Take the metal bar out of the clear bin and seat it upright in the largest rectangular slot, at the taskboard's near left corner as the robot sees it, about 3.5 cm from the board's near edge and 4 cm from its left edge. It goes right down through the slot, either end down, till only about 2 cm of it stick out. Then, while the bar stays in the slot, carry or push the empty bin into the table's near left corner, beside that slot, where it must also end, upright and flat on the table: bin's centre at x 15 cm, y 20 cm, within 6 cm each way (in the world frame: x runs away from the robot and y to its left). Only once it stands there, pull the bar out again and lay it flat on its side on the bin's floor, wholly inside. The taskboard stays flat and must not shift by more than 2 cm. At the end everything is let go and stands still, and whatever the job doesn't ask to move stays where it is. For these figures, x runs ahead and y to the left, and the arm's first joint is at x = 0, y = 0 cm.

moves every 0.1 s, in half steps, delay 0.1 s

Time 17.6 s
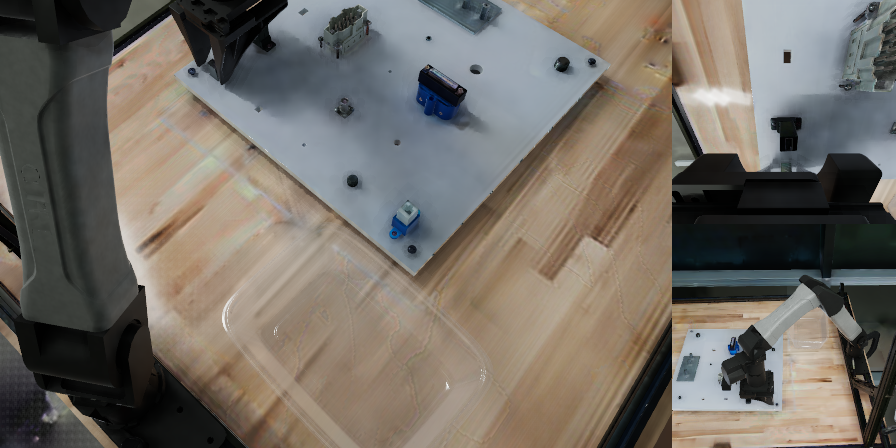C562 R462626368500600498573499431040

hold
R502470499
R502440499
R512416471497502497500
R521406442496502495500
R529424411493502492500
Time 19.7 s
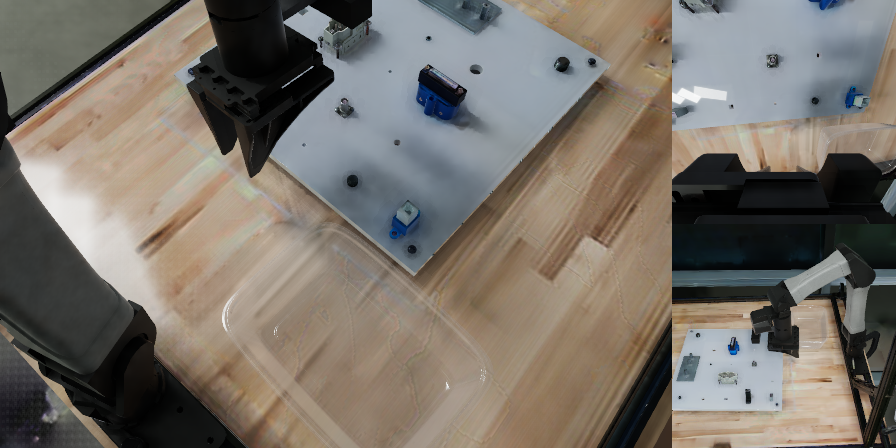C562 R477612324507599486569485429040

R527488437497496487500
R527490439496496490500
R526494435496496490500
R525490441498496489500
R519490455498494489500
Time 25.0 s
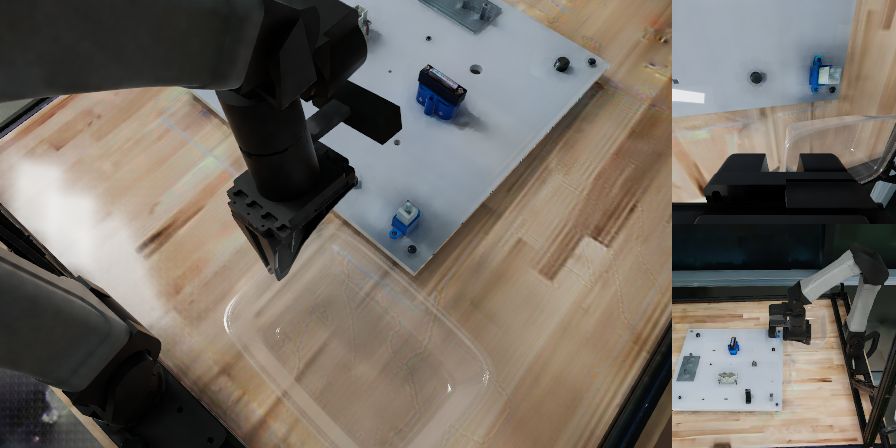C562 R485624302516597480568475431010

R501498502501500502495
R500498503501500502495
R498498504501500502495
R480498517501498502505
R461496531
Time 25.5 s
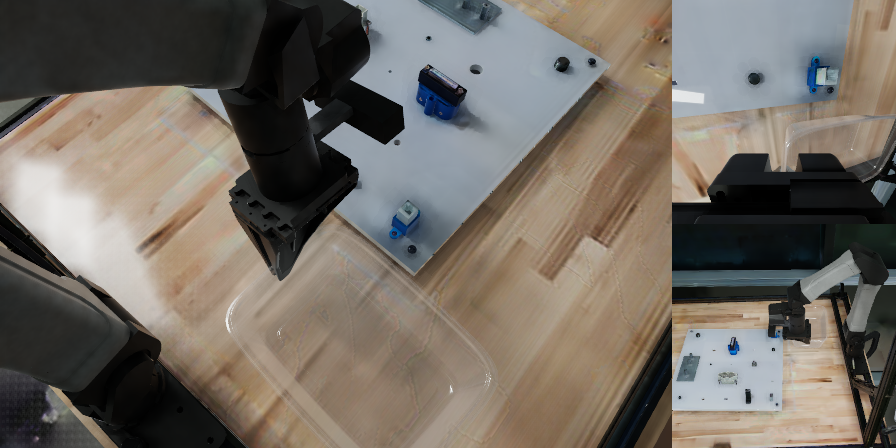C562 R486624302516597480568474431006

R439496545
R425496554503500500500
R430498548501506502500
R427500547501510502500
R427500550501512502500
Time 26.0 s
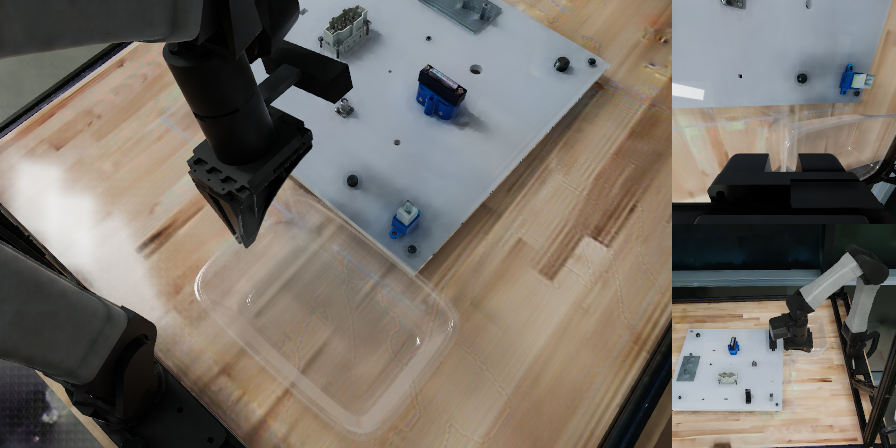C562 R477623310519596482573474437006

R423502551501510502500
R420502554503512503500
R418502553503512503500
R420500551503512503500
R418500553503512503500
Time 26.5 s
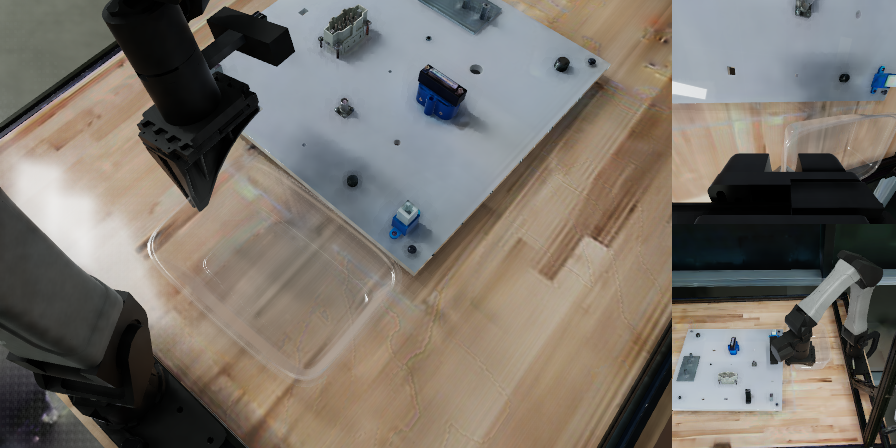C562 R464623320520596481573472438006

R417500554503512503500
R420502551503512503500
R417502551503512503500
R417502551503512503500
R419502550500512503500
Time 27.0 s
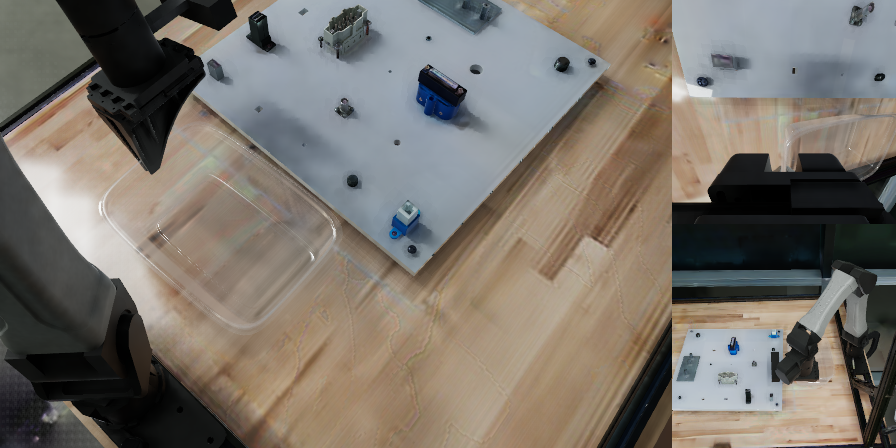C562 R449623333520596482573473438006

R419502550500510503500
R420502548500510503500
R420502546500510503500
R425504542500510503500
R431504536498510501500
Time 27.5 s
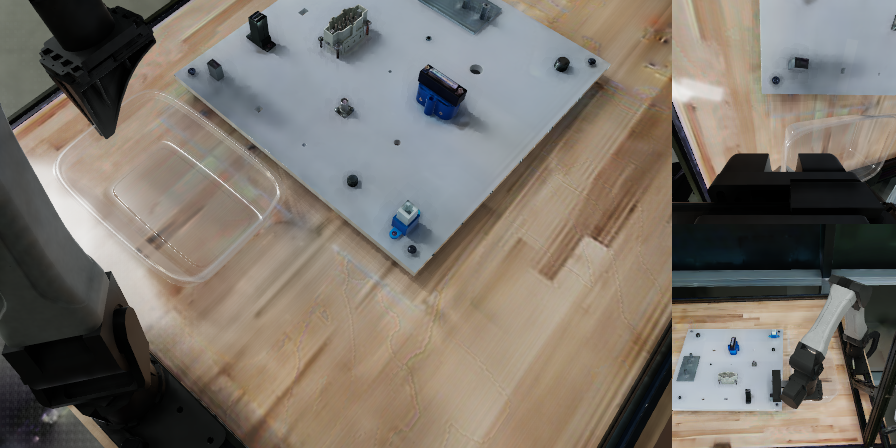C562 R436623343520596483573474437006

R440506528498510501500
R450504522498510501500
R462504512498508501500
R467504510498508501500
R468504509498506501500
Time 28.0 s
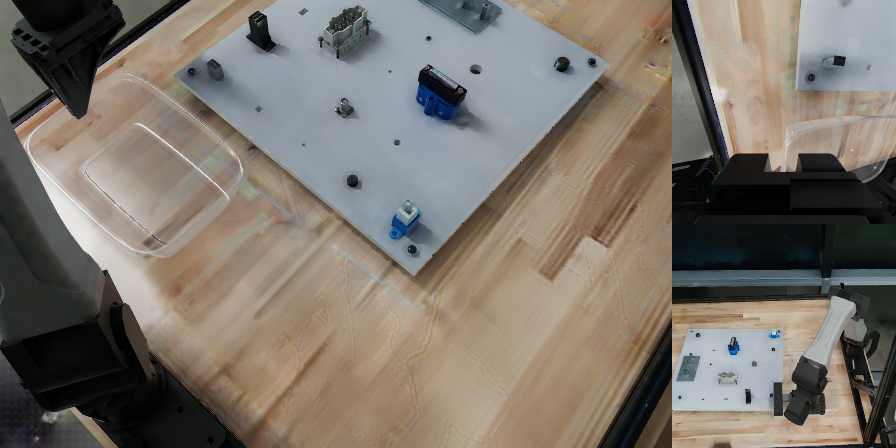C562 R426624351520597483572474436006

R468504509497506503500
R470506508497506503500
R471506507498506501500
R471506507
R471506507
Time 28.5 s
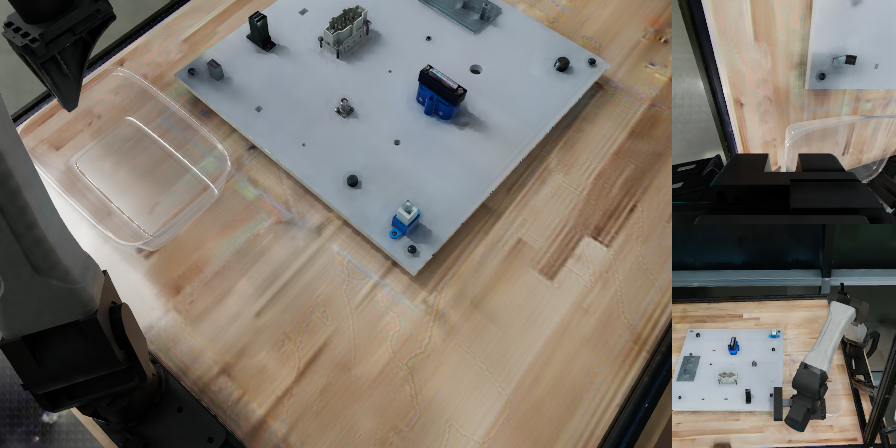C562 R423624353520596482571473435006

R477506504
R483506502
R486504499
R486506499
R486506499
R486506499
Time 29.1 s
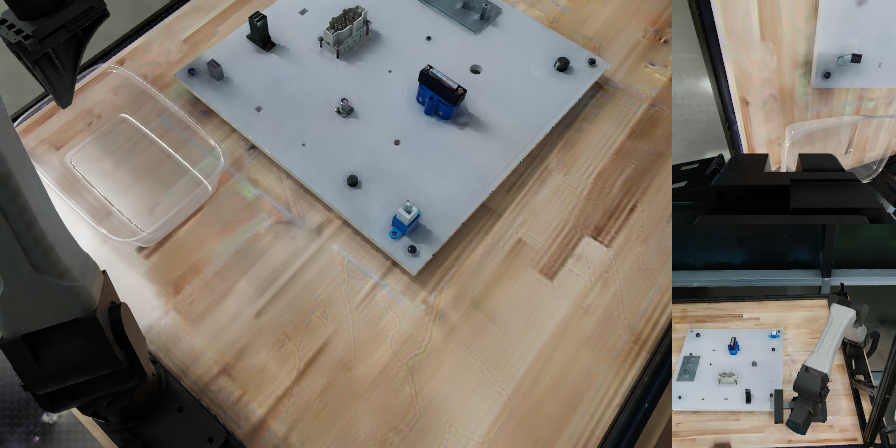C562 R421624354520596482571473435006

R487504498
R489504499
R492502499
R496502501
R497502500
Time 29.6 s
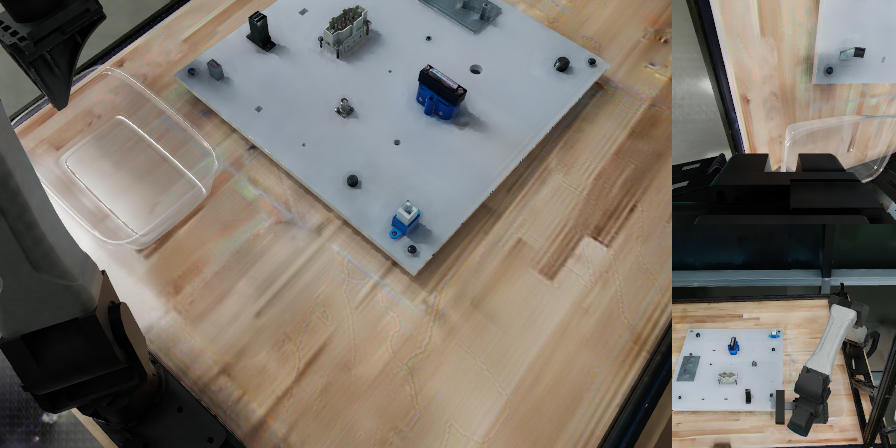C562 R420624354520596482570473434006

hold
hold
hold
R498502501501500502531
R500502500501500502531
R503502500500498500522
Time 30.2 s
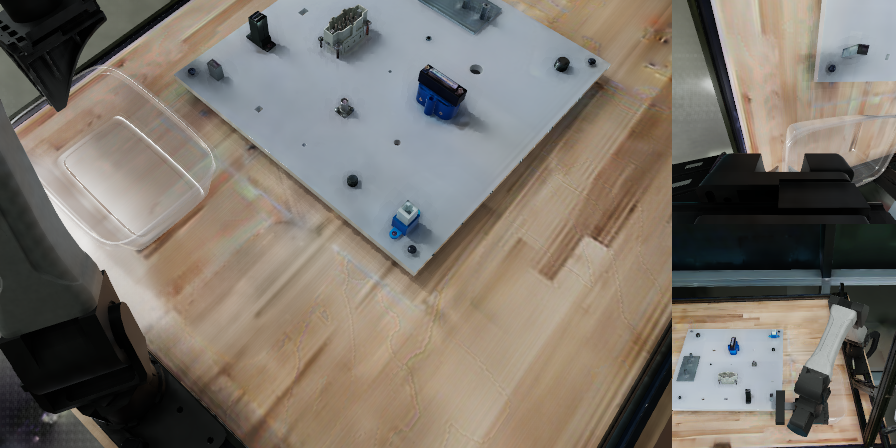C562 R419624354518597482570474433015

R509500495
R510500494
R510500494
R509500492
R508474493504498505500
R506448495512498514500
R511412501525498523500
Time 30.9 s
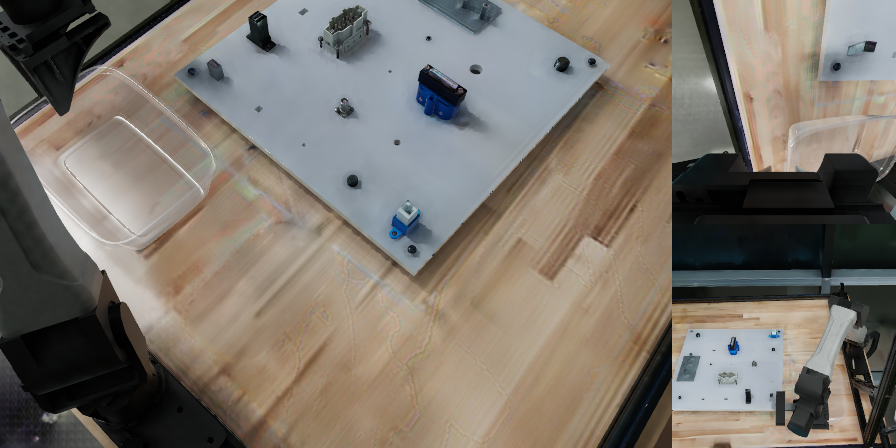C562 R419625354517597482570475433037

R511376512540498531500
R538390528549498516500
R560424535548498500500
R558466529535496491500
R571490533531496481500
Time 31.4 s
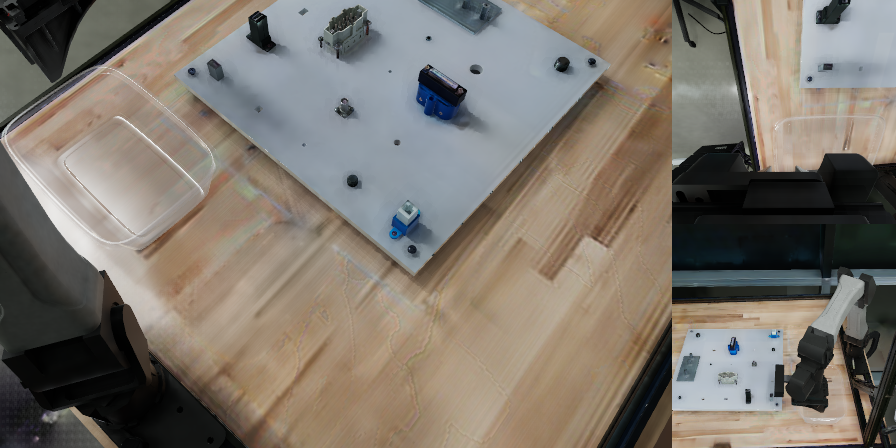C562 R424609354508600501572495431037

R582490540536498474500
R577482536536498477500
R584472541541498474500
R589470547544498472500
R579474542539498474500
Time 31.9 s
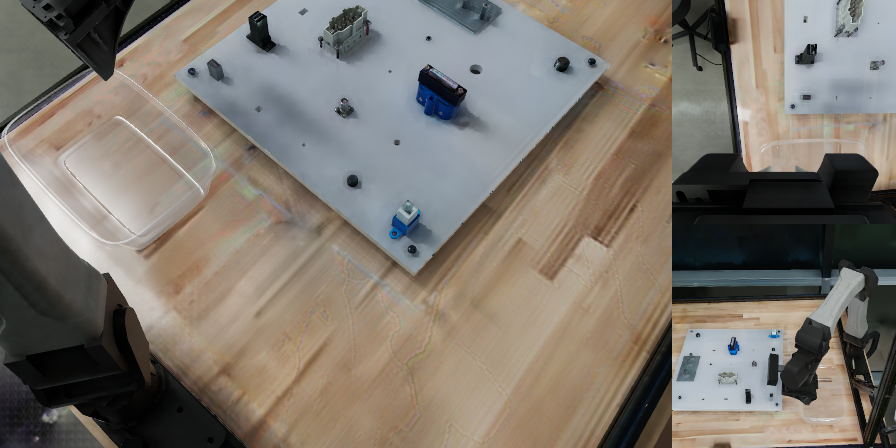C562 R437611356521597514572495431037

R585478545540498470500
R585480548543498470500
R574480542539498474500
R565486541537500476500
R552492545537498476500
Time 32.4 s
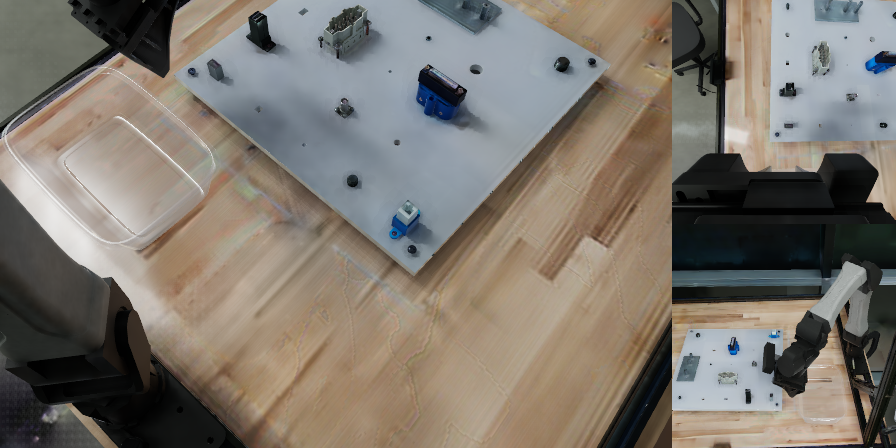C562 R451613359535589529572495431037

R545500540536498477500
R542496535533500480500
R533482538529502485500
R529476539529502488500
R525474534526502490500
